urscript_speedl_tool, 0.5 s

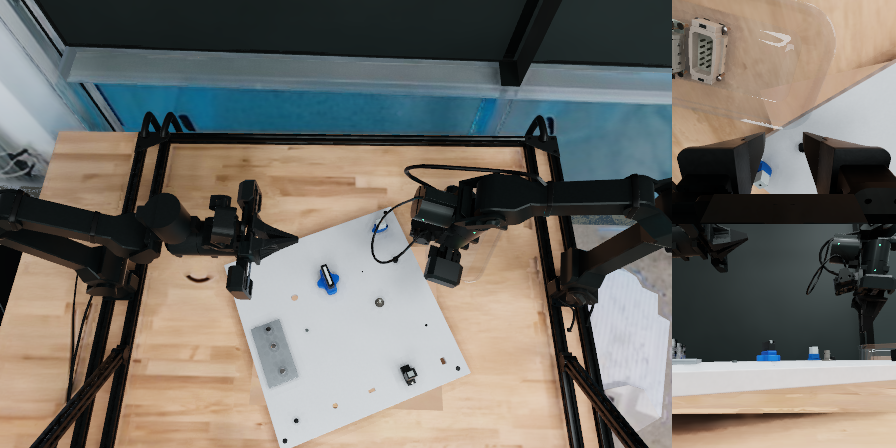R 194 909 368, -17 98 11, -28 6 -96, 34. Camera 1014, -1 91 42, 100 1 0

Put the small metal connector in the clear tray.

speedl(in_tool([-0.057, 0.077, 0.007, -0.07, 0.18, -0.61]), a=5)
rq_move(149)
